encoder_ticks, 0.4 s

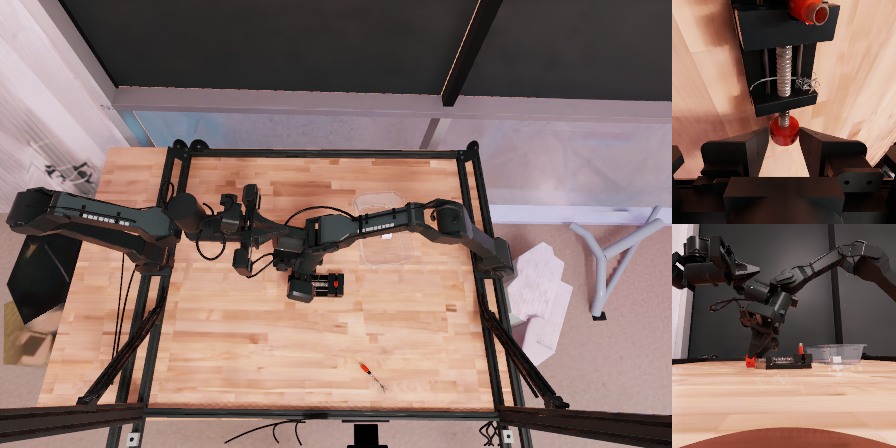R joints 0 132 103 -37 -17 8, 533 47 28, 38 29 -88, 2 95 32, 32. Camera 464 319 1017, -4 -41 -91, -100 0 4
2044,3553,3221,1624,1854,2143,32

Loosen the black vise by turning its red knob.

1998,3566,3198,1666,1710,2157,45
